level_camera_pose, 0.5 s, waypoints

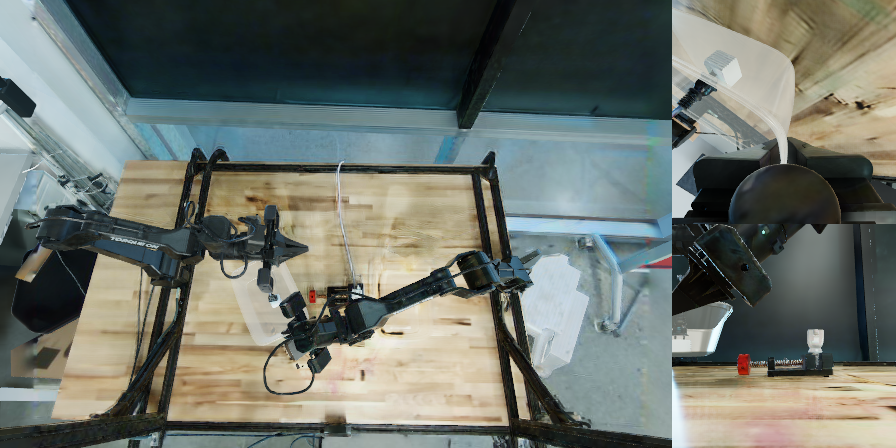R -117 948 131, -74 67 4, 41 49 -77, 5. Camera 1036, 0 91 41, 100 -1 0
R471737283426567504541549423005

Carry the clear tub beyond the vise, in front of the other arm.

R462743284426567503542549424000
